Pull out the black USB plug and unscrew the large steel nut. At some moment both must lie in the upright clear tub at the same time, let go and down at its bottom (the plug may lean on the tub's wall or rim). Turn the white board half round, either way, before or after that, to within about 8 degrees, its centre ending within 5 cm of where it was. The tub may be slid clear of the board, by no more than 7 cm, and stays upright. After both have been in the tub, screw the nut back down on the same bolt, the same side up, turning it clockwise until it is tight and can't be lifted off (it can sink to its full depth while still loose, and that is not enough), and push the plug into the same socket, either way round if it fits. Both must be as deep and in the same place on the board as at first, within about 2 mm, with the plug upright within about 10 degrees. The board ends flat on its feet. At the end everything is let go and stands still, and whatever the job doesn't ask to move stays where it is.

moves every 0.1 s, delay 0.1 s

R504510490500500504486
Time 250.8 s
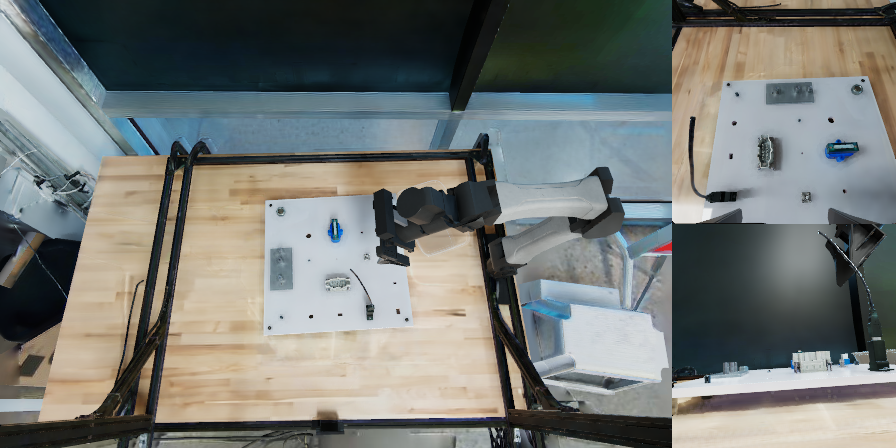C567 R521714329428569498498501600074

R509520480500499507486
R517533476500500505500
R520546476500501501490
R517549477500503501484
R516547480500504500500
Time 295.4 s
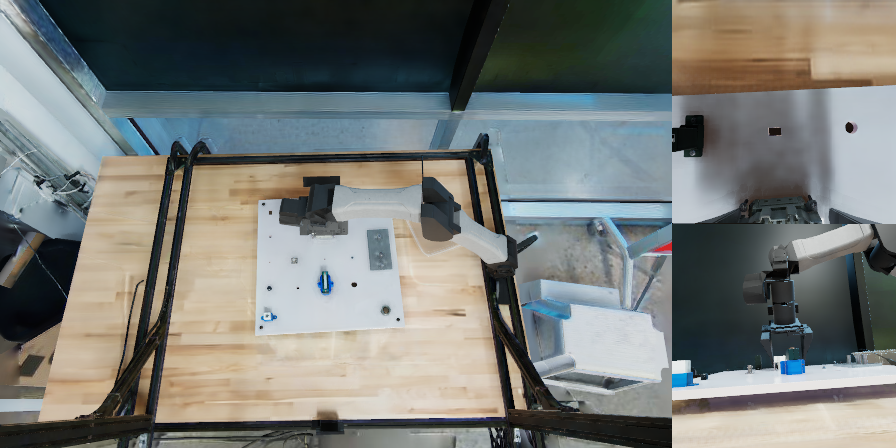C567 R490757358502589545600498500075

R494473496499499503500
R499469485497497504500
R504476471492494504500
R504489468490493502500
R509502458487490499500
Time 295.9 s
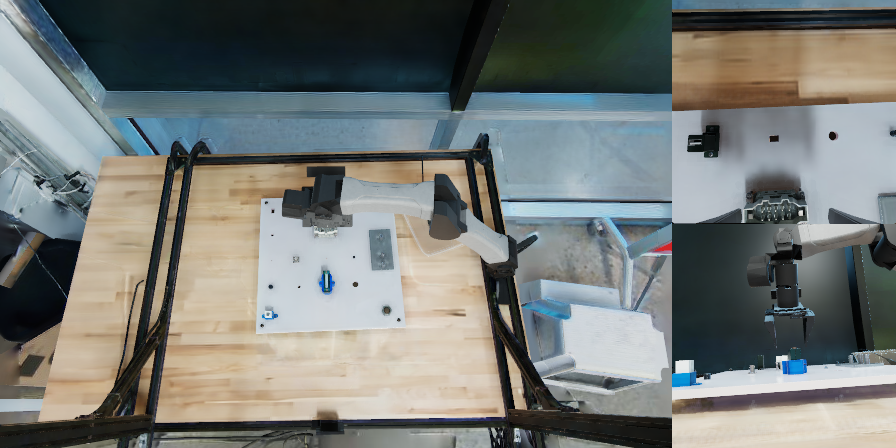C567 R493744360500587549600500500075

R513513447484488497500
R515517440483486496500
R514514435481485498490
R515512435480484499490
R516512437479485498500
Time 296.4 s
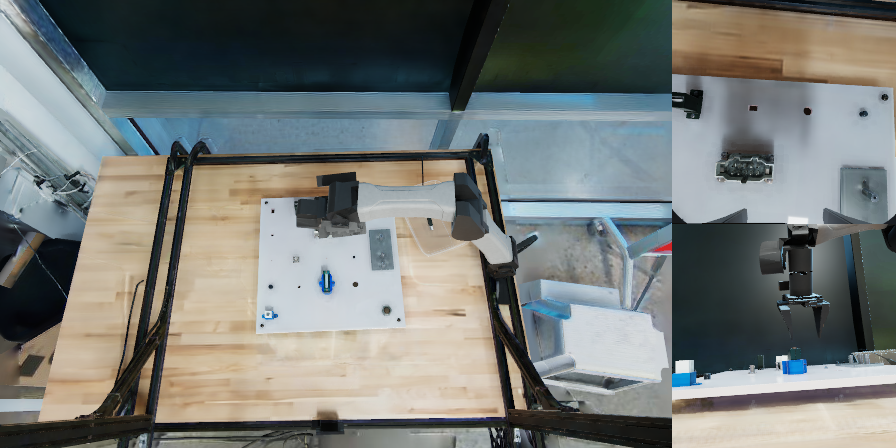C567 R502742350499590545599496510064

R517513437478484497493
R518515435478484496490
R518515435478484496500
R519515434478483496492
R520514434478483496489
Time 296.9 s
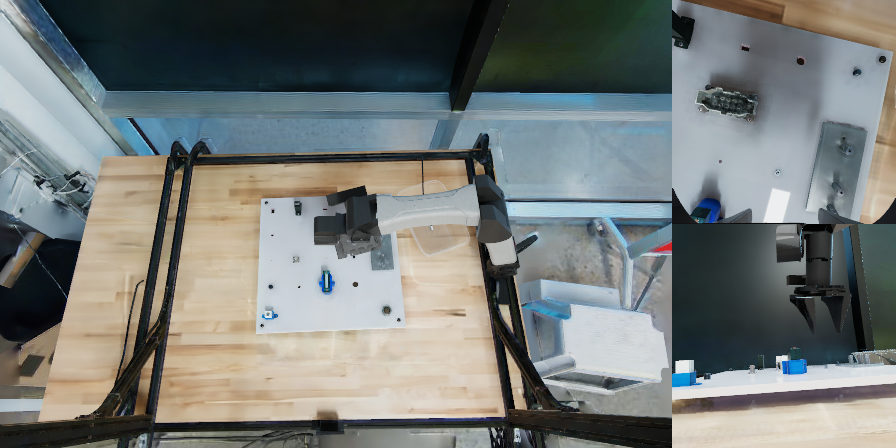C567 R512742336496594533596495526052

R521513436478484495500
R522515436478484495494
R521516437478484495491
R522517439479485495500
R515515449481488496500
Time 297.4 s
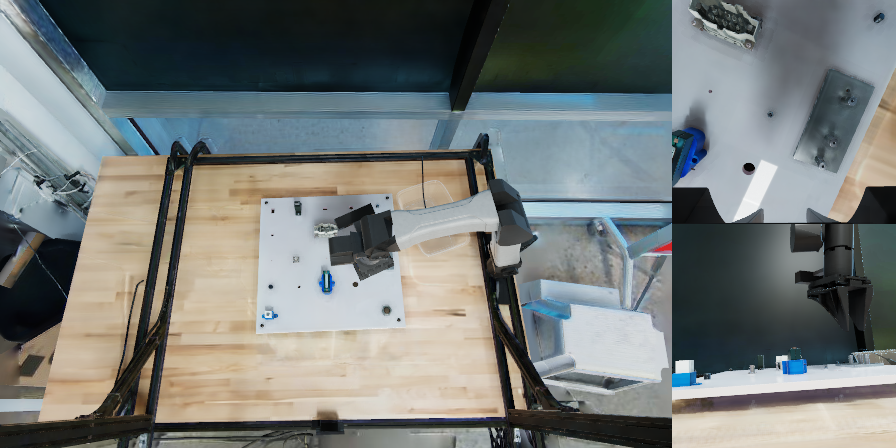C567 R521743322496598521591495542038

R513515454483490496500
R511516457484491496500
R512517457484491495500
R511516458484492495500
R510514462485493496500
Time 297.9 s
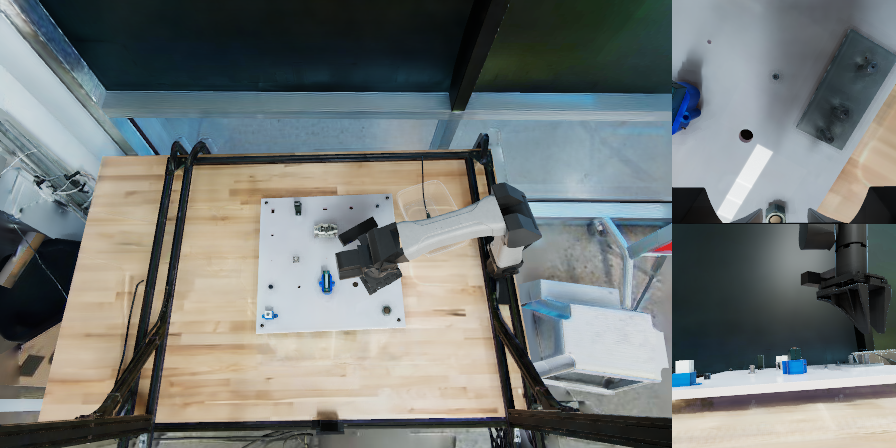C567 R525746314497599514586496550039

R509512464486493496500
R509512464486493496500
R508512465486493497500
R509512465486494496500
R509511467487494496500
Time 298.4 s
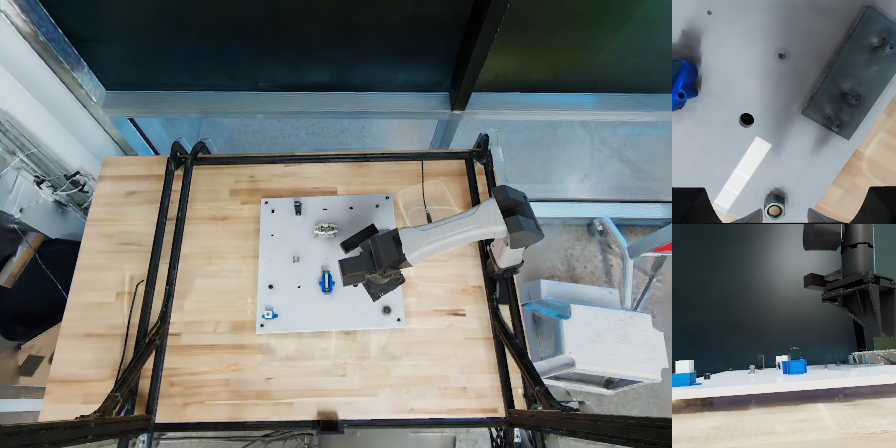C567 R527748311497599511585497553039

R507510469487495496500
R505509471488495497500
R504508472488496497500
R504508472488496497500
R505508472488496497500
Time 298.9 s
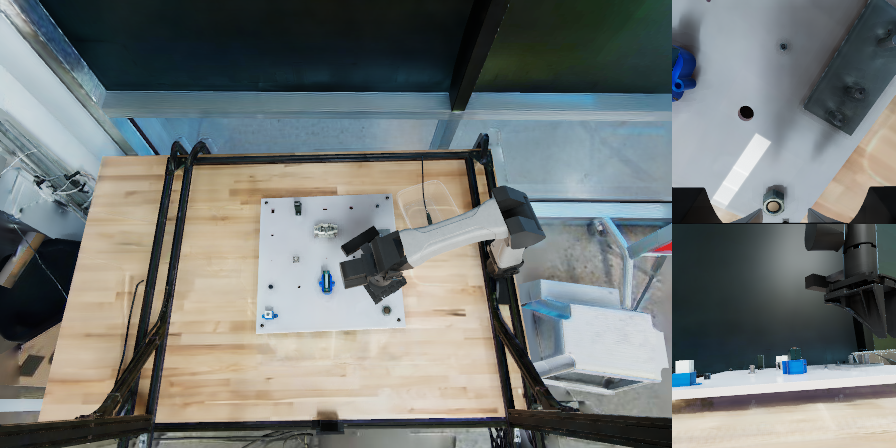C567 R528749309497600509584498554039

R506507476489496496500
R505506482491498496500
R503505487493499497500
R503505491496500497500
R502505495498500497500
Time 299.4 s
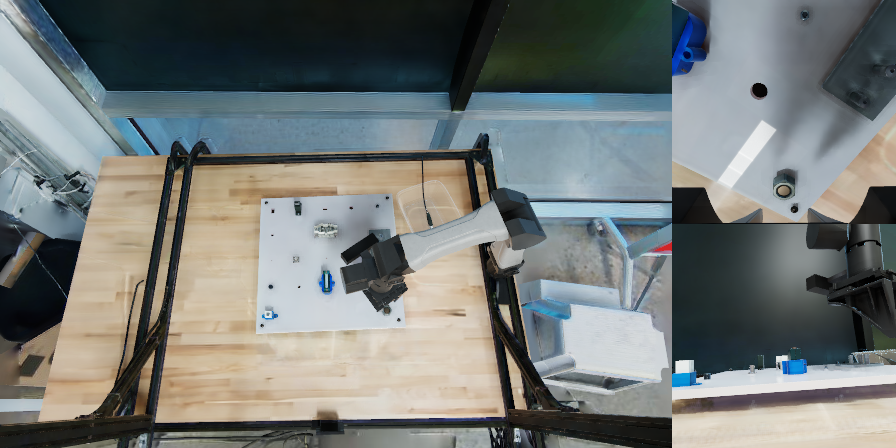C567 R529749304497600501582502557039

R501504498
R500503500
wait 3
R499506500
R499512499500501500500
R500512500
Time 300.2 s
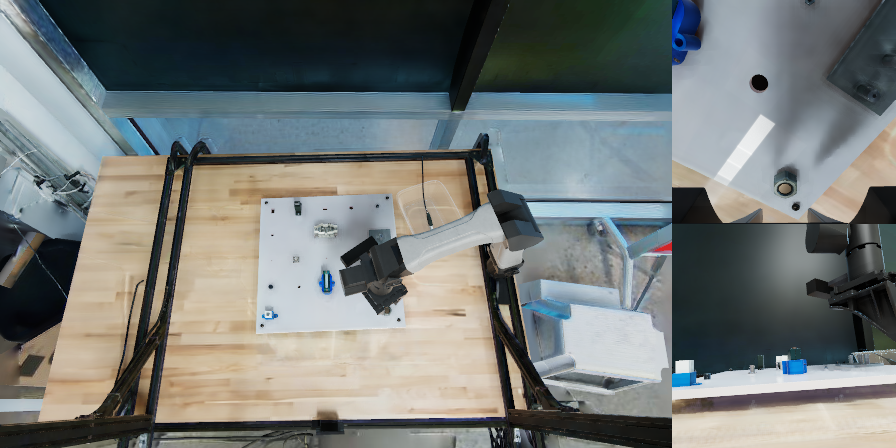C567 R529751302499600499582501557039

R503513500
R502512500
R501511499
R501509499
R501508499
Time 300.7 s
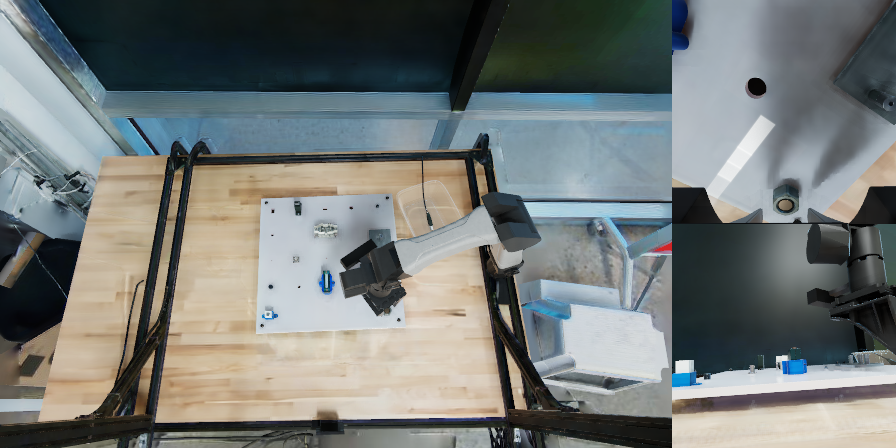C567 R529756302500600499582501557039

R500508499
R501510500
R501509500
R501506500
R500503500
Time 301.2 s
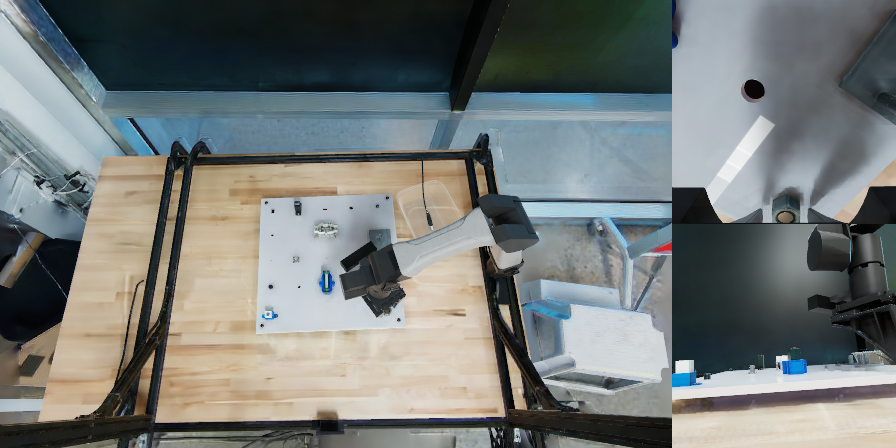C567 R529759302500600499582501557039

R500502500
hold
hold
hold
hold
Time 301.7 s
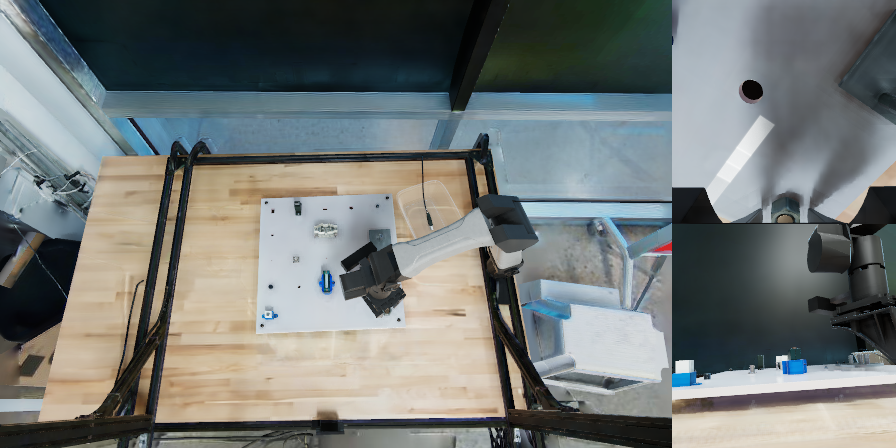C567 R529759302500600499582501557039

hold
R500500500500501500462
R500500500500501500462
R500500500500501500477
R500500500501501500480
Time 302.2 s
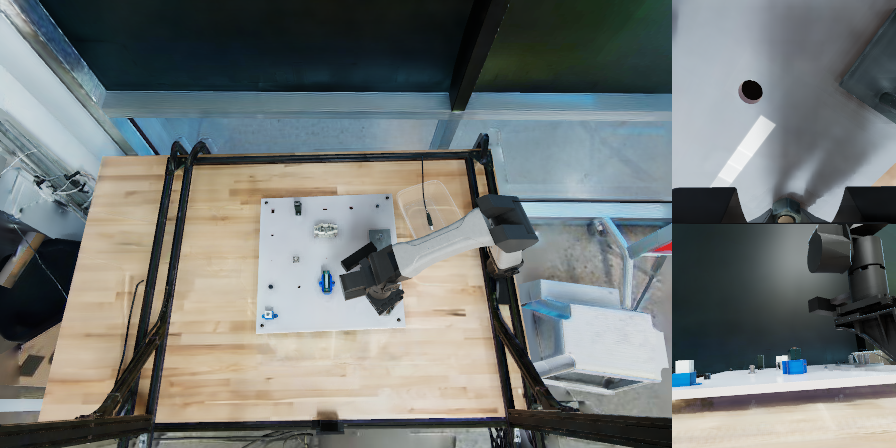C567 R529759302500600499583501556021

R500500500501501500480
R500500500501501500480
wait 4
R501500499501482500490
R500500500501464500490
R500500499501448501490
R499500500501438501490
R500500501501434501490
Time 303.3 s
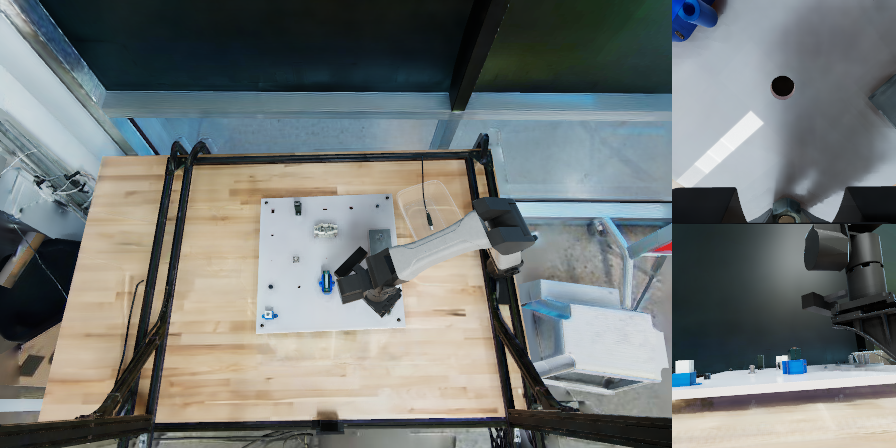C567 R529759302499600500559501581021

R499500500501432501490
R499500500501432500490
R498500500501432500490
R498499500500450499490
R497499500499468499490
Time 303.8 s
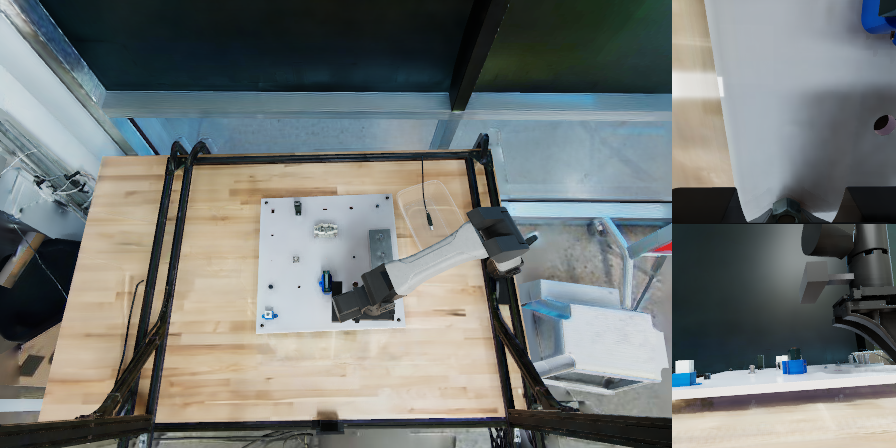C567 R530759302498600501493499600021

R497496500499483499490
R497494500498490499490
R497491499499493499490
R497488499499494500490
R497485499499495500490
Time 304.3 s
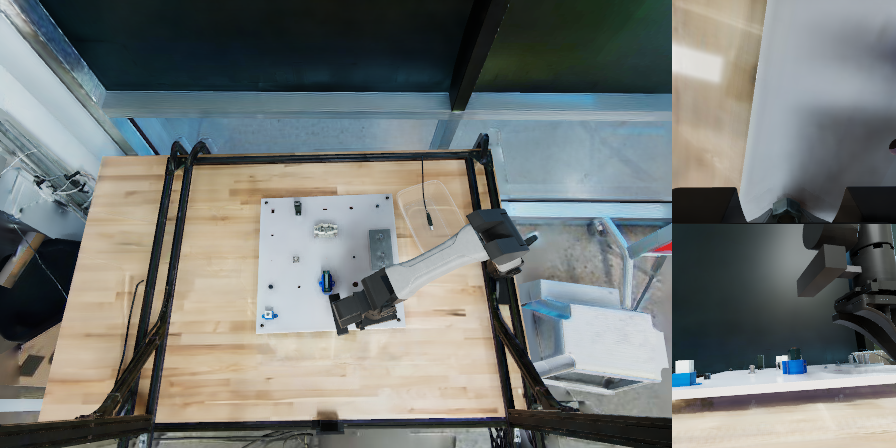C567 R530759302499600501477499597021

R496483499499496500490
R496485499498496500490
R496489499498496501490
R493491498498496503490
R492491498498496503490
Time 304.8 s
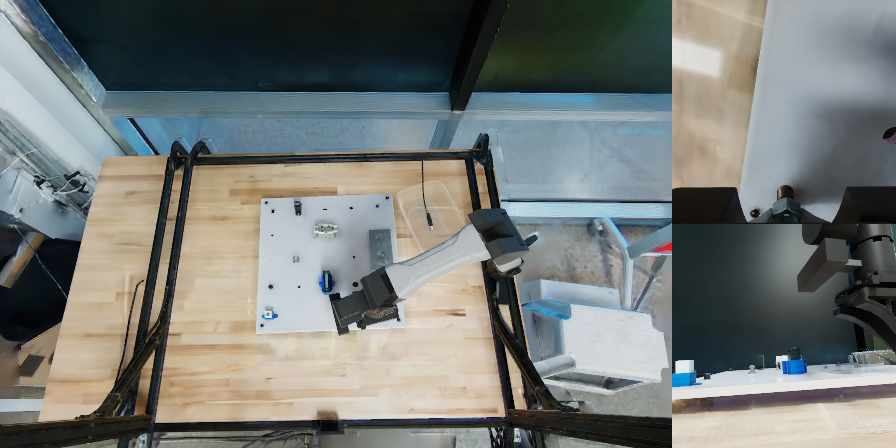C567 R531756303502600502476499597021

R493491498498496503490
R492491498498496503490
R493492497498497503490
R494493497498498502490
R497495499
R498497499
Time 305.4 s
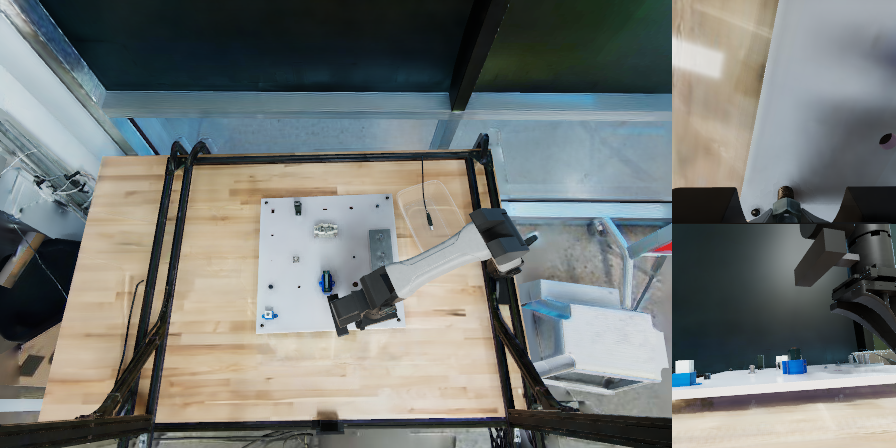C567 R529755302500600501473500596021

hold
hold
hold
R502485504500502500490
R504471506500504500490
R510474516499511502490
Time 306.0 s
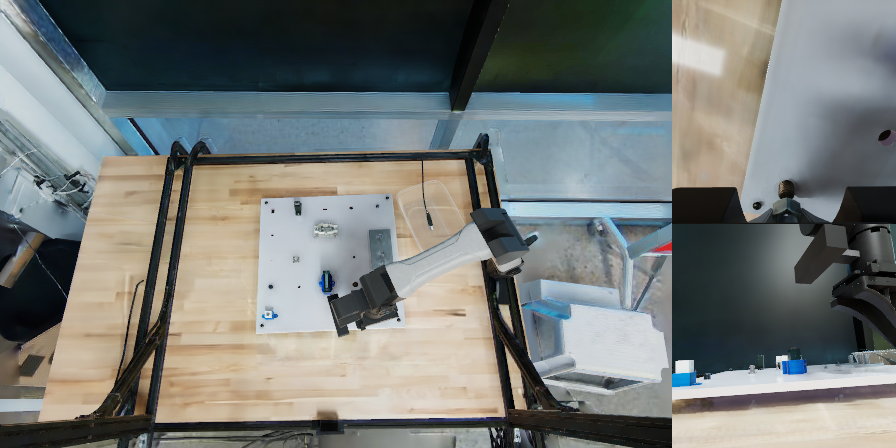C567 R531752303503600501472500596021

R514481526499518505490
R514490524500516503490
R521501528501519499490
R525507531501521498490
R525507526501518497490
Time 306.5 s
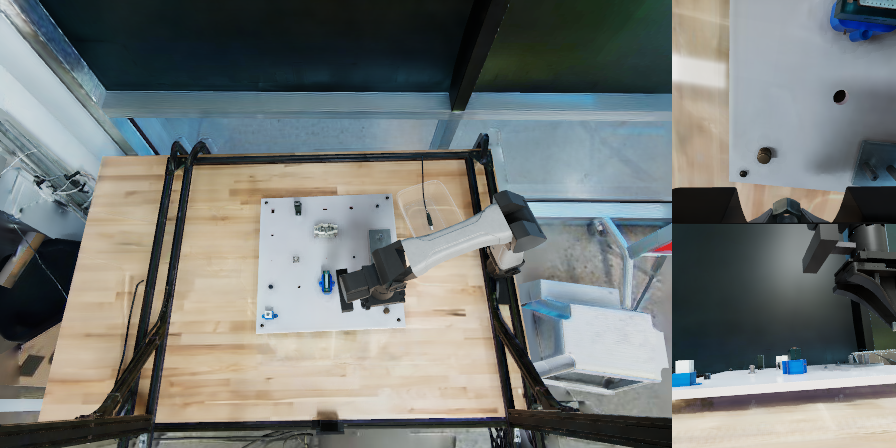C567 R535745310499600499488501599021

R523504528501520499490
R525504530501522500490
R523505526501519499490
R523505528501520499490
R525506530501522499490
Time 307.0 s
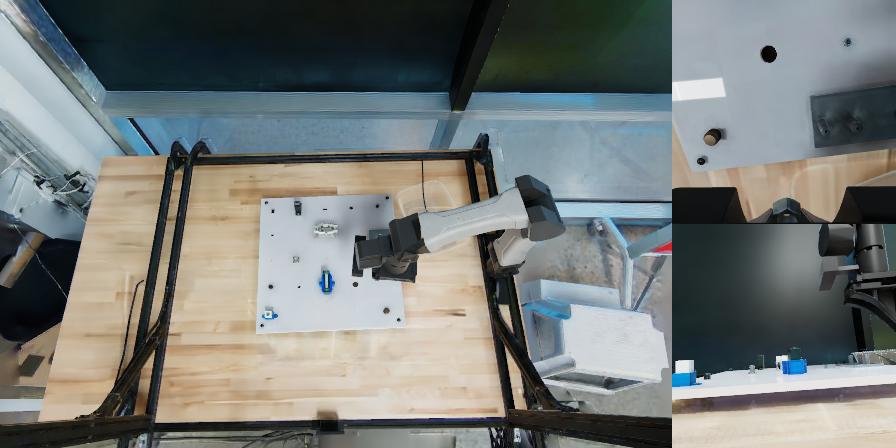C567 R543745322499600499512501599021

R524506525501518498490
R524506527500520499490
R527506529500521499490
R525507524500518498490
R524506525501519498490
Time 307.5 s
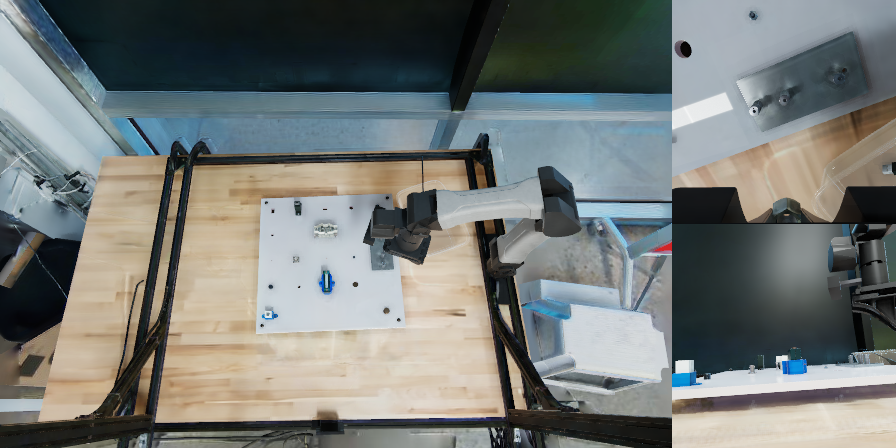C567 R551745334498600499540502592021

R527507528500521497490
R525508523500518497490
R527507524500518497490
R530508526500520497490
R527508521500517497490
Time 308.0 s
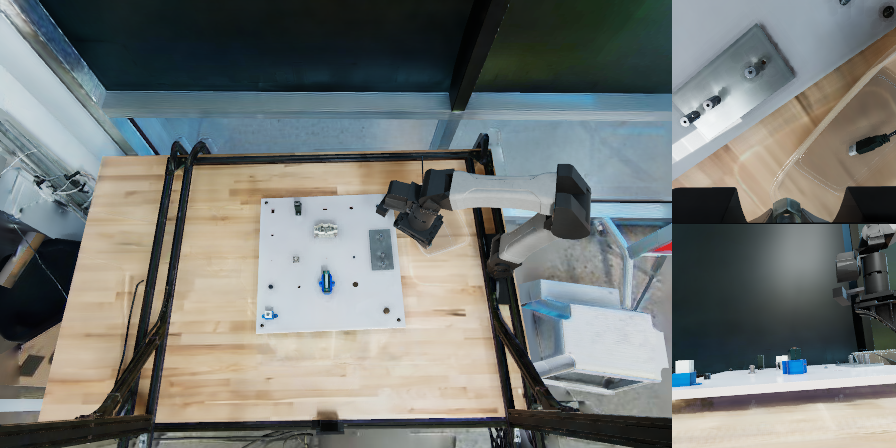C567 R558745345497600500561502579021

R527509521500516497490
R529512523499517497490
R527525522499516497490
R520534514499511497490
R515530504499505496490
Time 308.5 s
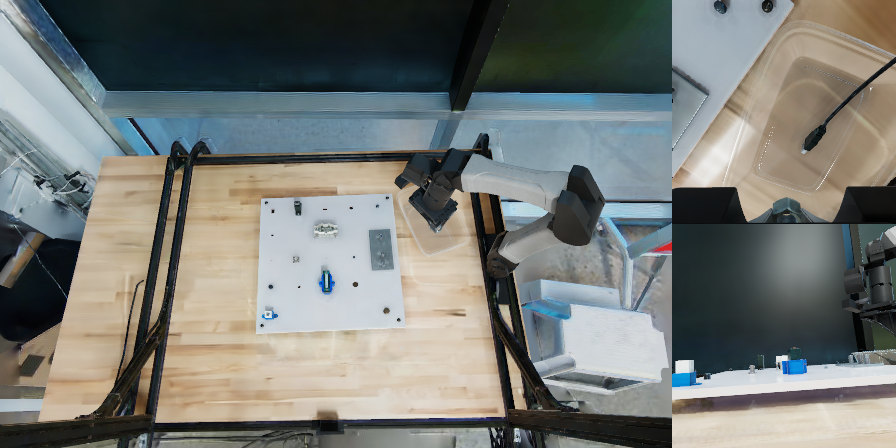C567 R564749355495600502577503564021

R514529499498502495490
R511530498498501496490
R512532497497501495490
R513529495497501494490
R512525495497501495490
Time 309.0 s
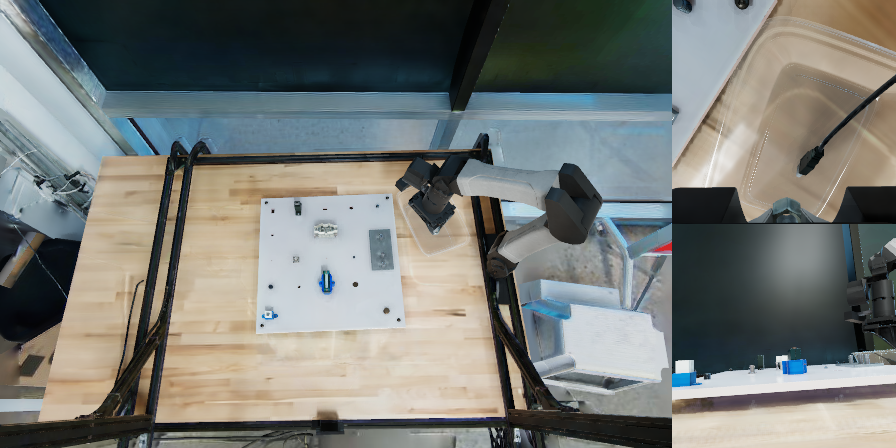C567 R565757356495600502578503563021

R511519495498501495490
R511518495498501495490
R511518495498501496490
R512520495498501495490
R512520494497501495490
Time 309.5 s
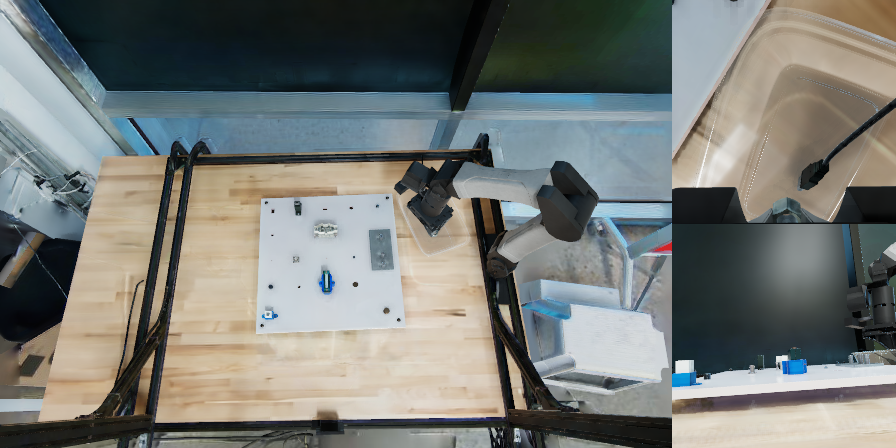C567 R565761357495600502578503563021

R512520494497501495490
R512516494498501495490
R512513494498501496490
R511511495498501496490
R512511495498501496490
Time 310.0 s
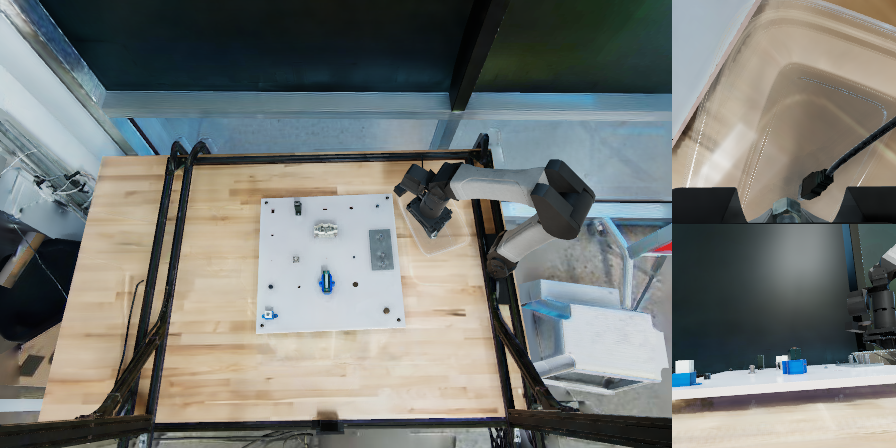C567 R565763356496600501578502563020

R512510495498501496490
R512510495498501496490
R510508496498501496490
R505505498
R502502500
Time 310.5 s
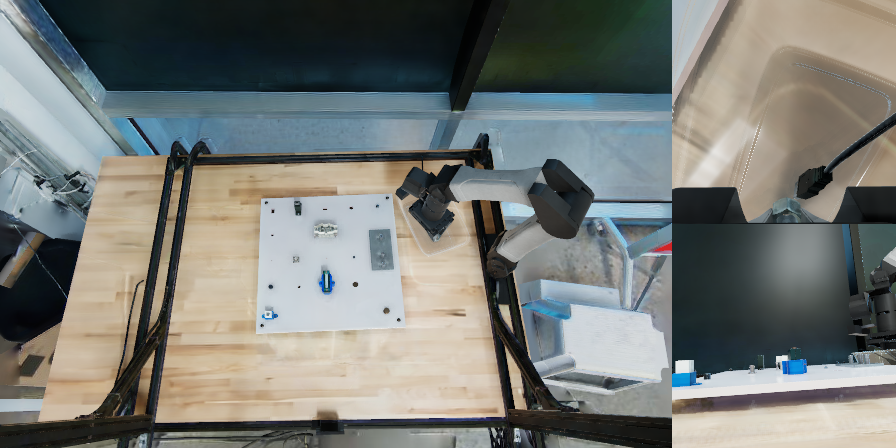C567 R567766355499600499578501562020

hold
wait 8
R501501500500500500517
R501501500500500500517
R501501500500500500516
hold
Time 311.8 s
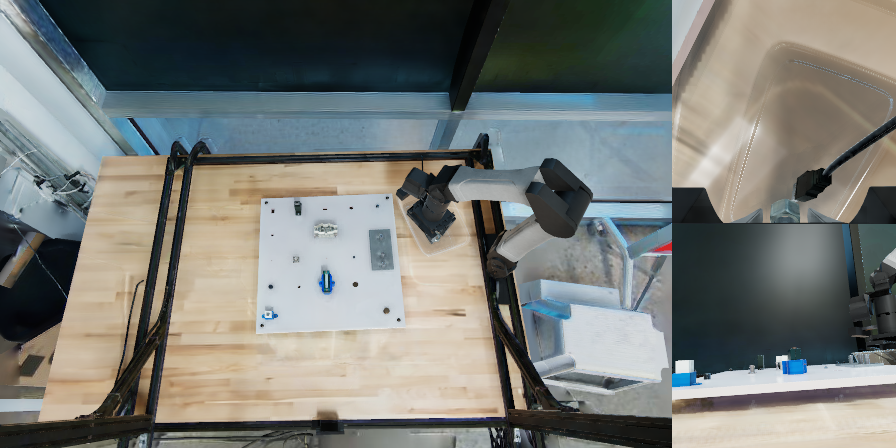C567 R568766355500600499578501562038

R498498500
R498498500
R498498500
R498498500
R498494500
R498490501
R498483501
R496478502
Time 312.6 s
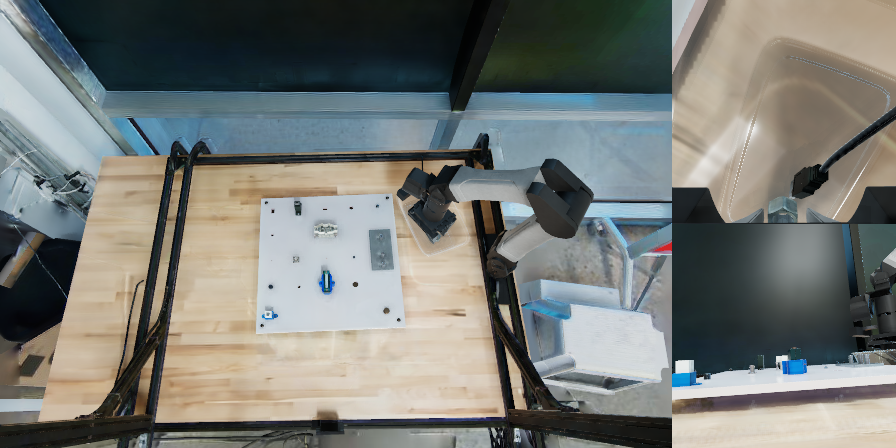C567 R569766354501600498579500562037

R491480505502500503500
R488486508503500504500
R490491506503500503500
R492492505502500503500
R492492505502500503500
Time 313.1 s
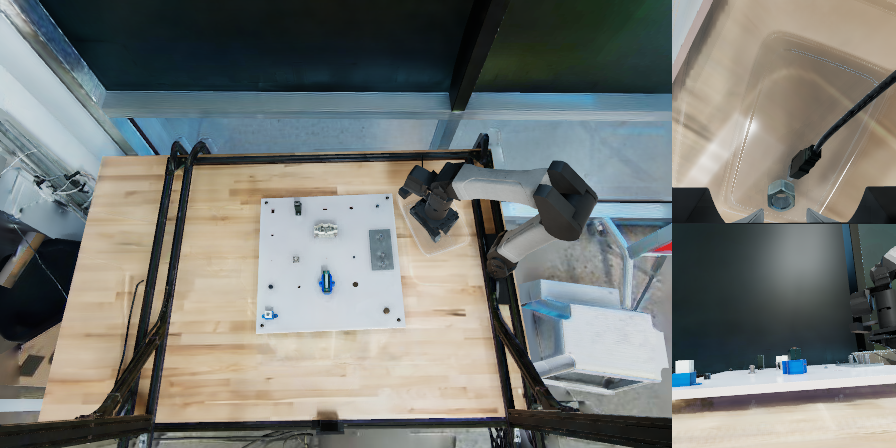C567 R569763354501600498579500562037

R492492505502500503500
R493493505502500502500
R496496503
R499498501
hold
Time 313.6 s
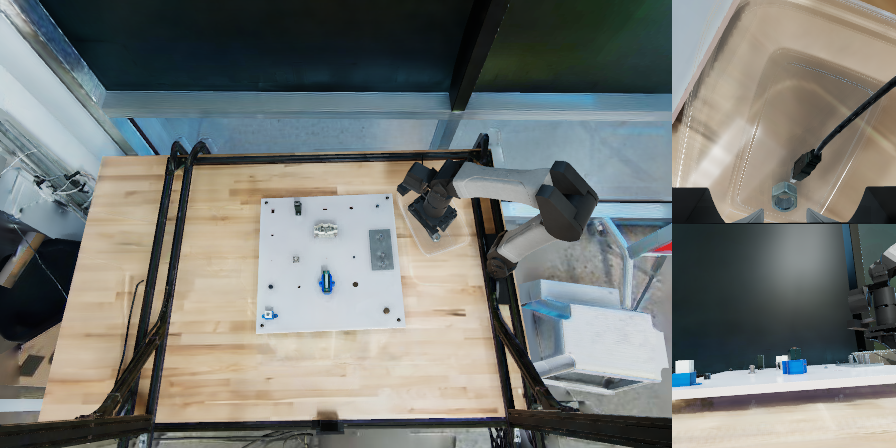C567 R568761356499600500579501562037

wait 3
R499504500
R499508500
R501511499
R502510498
R506513496498500498500
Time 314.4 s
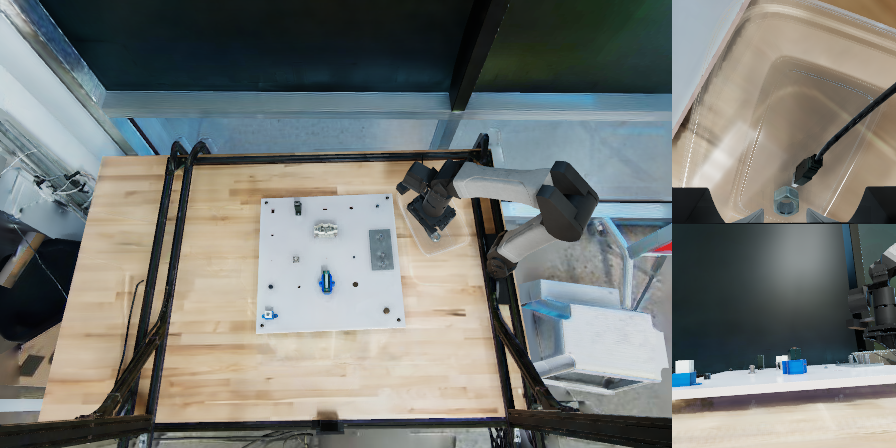C567 R566761356497600501579502562037

R507516495498500497500
R508518494497499496500
R511519492496500495500
R512517492496500495500
R512514492497500495500
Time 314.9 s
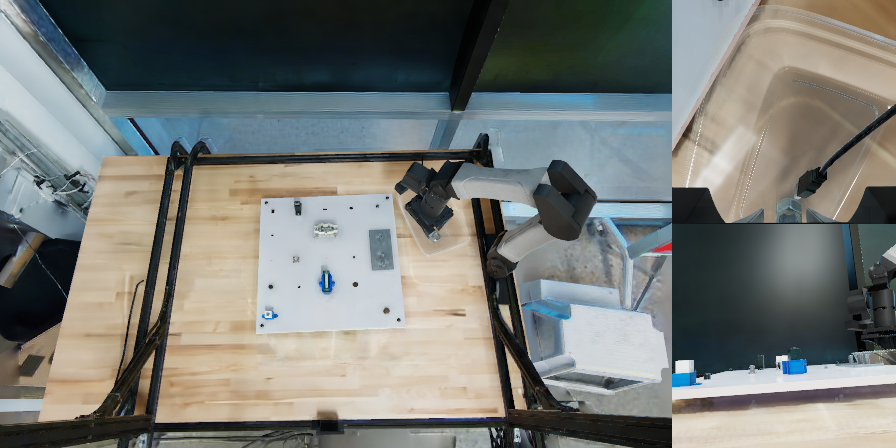C567 R565763357495600502579502562037

R511513492497499496500
R510512493497500496500
R511512492497500496500
R510511493497500496500
R509509494497499496500
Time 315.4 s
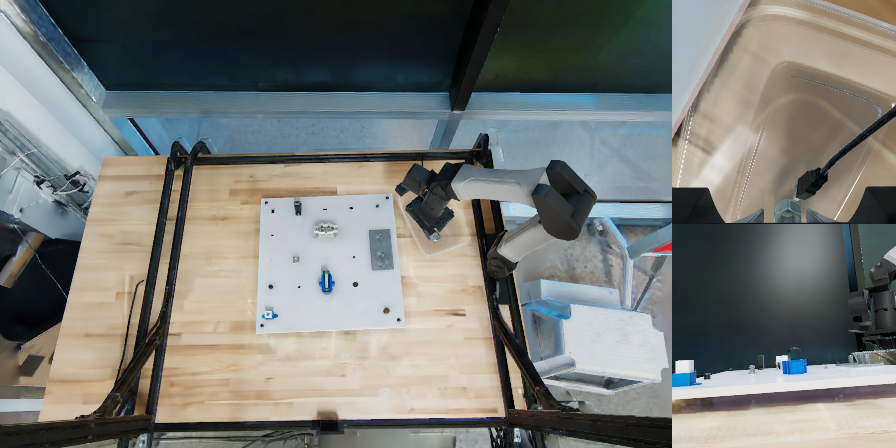C567 R566764356496600501579502562037

R504505497498499498500
R502502499
hold
R501501500500500500464
R500500500500500500464
